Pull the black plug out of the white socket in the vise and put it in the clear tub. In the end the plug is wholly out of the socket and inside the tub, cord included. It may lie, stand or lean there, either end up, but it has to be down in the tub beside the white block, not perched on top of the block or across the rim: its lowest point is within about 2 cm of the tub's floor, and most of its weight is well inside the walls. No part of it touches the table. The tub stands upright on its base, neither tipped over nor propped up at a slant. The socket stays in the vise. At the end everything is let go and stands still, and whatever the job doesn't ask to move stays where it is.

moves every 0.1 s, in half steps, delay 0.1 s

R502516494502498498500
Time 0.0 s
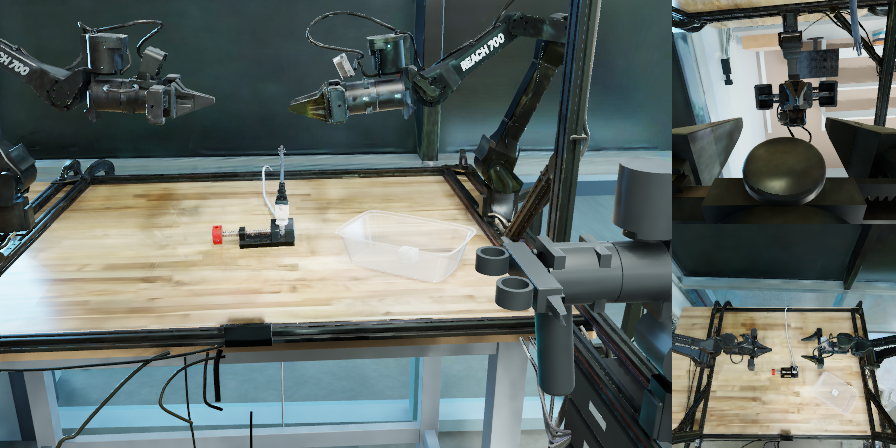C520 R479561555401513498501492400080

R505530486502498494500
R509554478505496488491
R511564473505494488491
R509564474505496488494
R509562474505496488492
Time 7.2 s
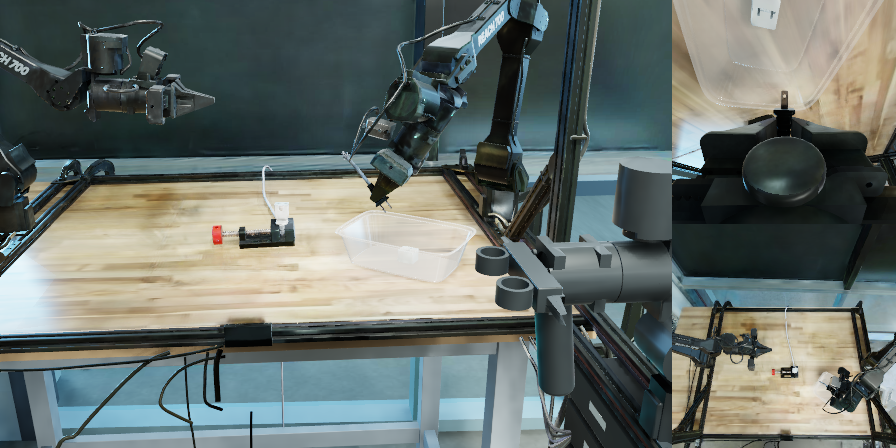C520 R518593515451586509468492406013

R548512472495510476490
R543512476495510480490
R535512480497508482490
R531510480497508484490
R531510482497506484490
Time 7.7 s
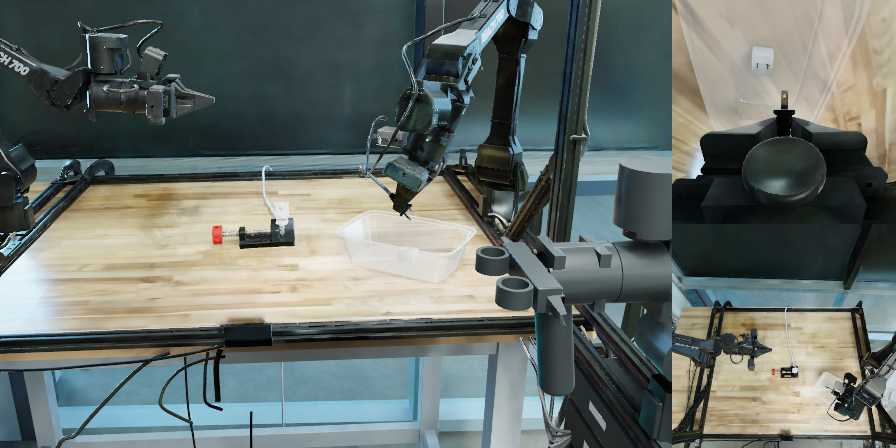C520 R527595509466594510460495408013

R525508485497504488490
R519504487496504492490
R512502493498504494490
R510502495498502494490
R508504492498502494490
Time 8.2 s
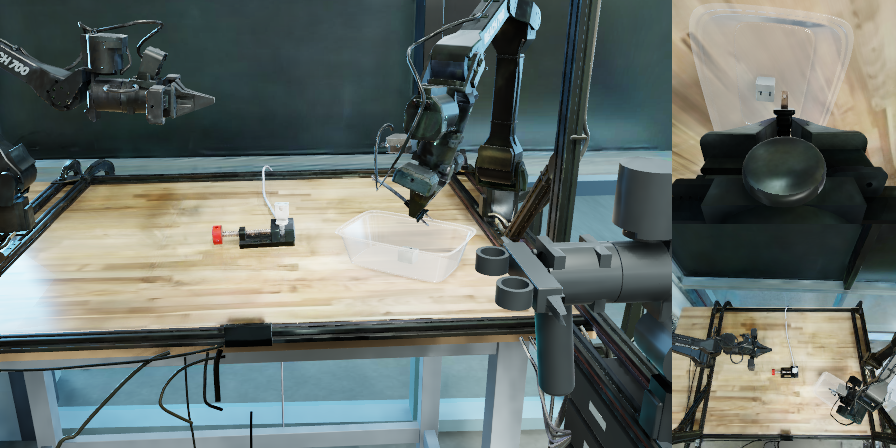C520 R533596507475596509456497410013

R508504492
R510502493498502496490
R510504495500502494490
R510502495500504494490
R506500496
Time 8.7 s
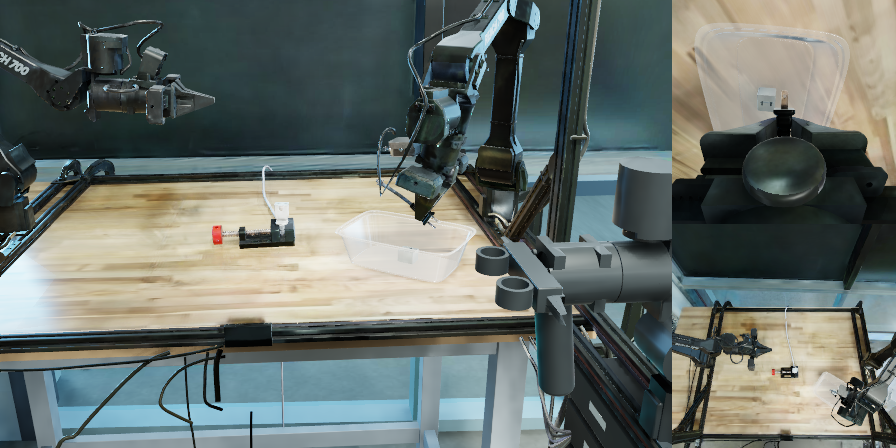C520 R535597505479597509455499411013

R500500498
hold
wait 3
R502512498496498494490
R502524498493496488490
R502540500489496477490
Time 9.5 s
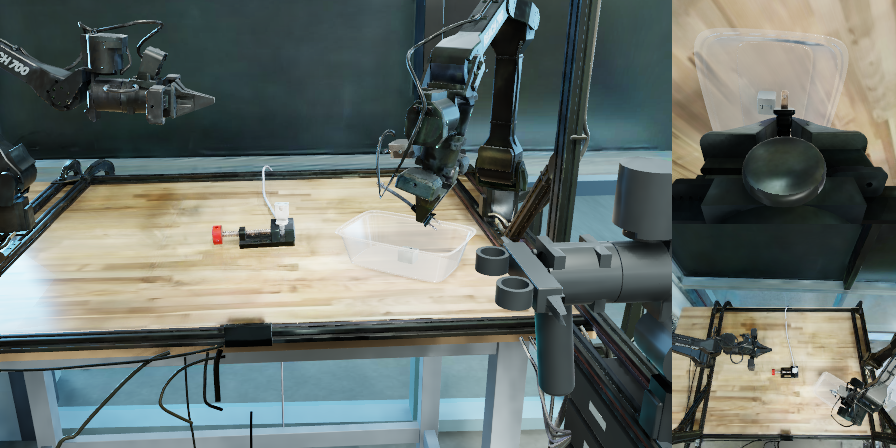C520 R536598505482598508454499411013

R502548500487496471490
R504552500486496469490
R504546500487496473490
R504532500491496481490
R502526500493498486490
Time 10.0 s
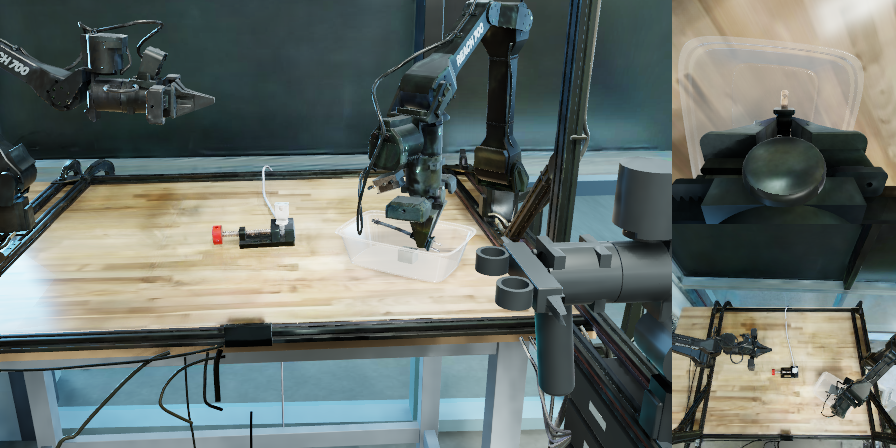C520 R537608505505600496456499410013

R502524500495498488490
R500522500495500490490
R502518500497498490490
R502514500496498492490
R500508500
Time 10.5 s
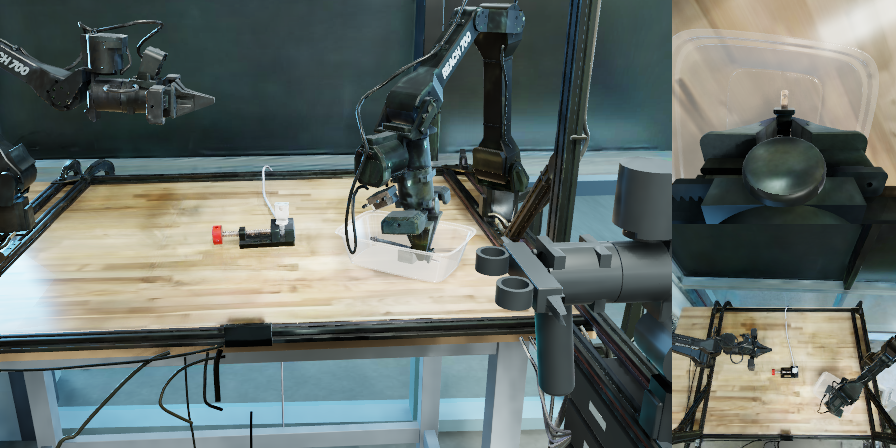C520 R537613505515599492457499409013

R500508502
R500510500
R500512500
R500512500500500498490
R500508500
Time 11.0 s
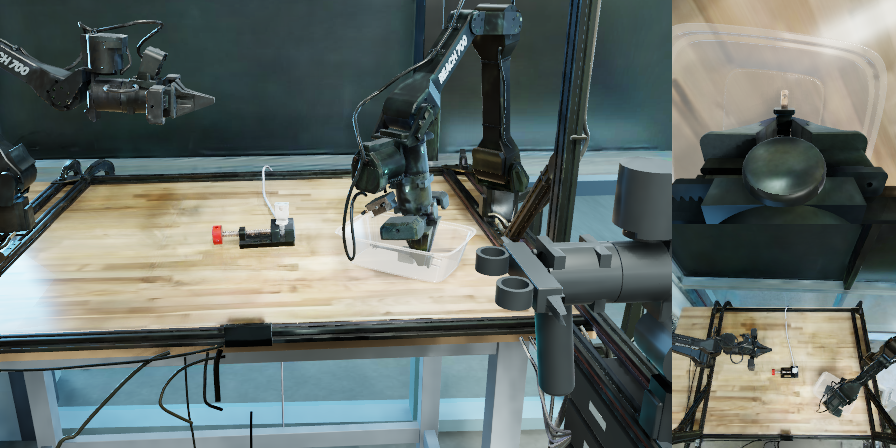C520 R537616505516598492458499409013

hold
hold
hold
R500498500498500500516
R500498500498500500516
R502500500500500500513
